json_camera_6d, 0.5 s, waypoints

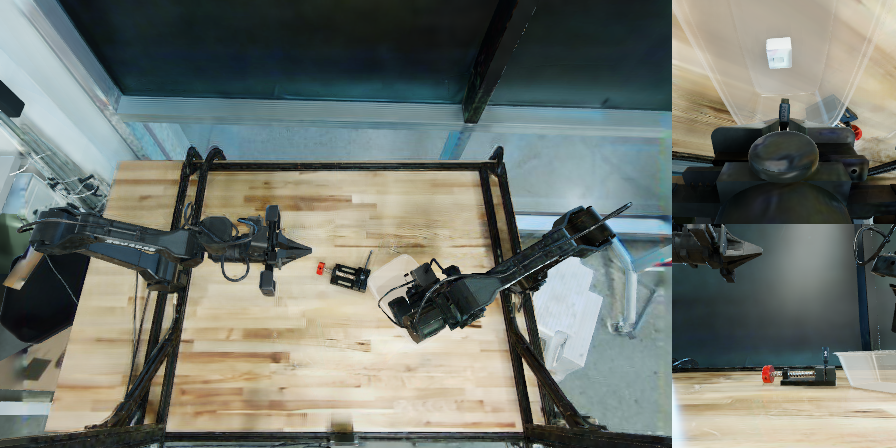R 187 159 956, -30 -5 95, -86 45 -25, 10. Camera 1040, 0 -41 -91
{"arm": {"position": [0.187, 0.159, 0.956], "rotation": [0.411, 0.894, 0.181, -0.860, 0.445, -0.248], "gripper": 0.010}}

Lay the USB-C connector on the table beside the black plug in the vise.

{"arm": {"position": [0.120, 0.086, 0.987], "rotation": [0.178, 0.906, -0.385, -0.978, 0.120, -0.169], "gripper": 0.000}}
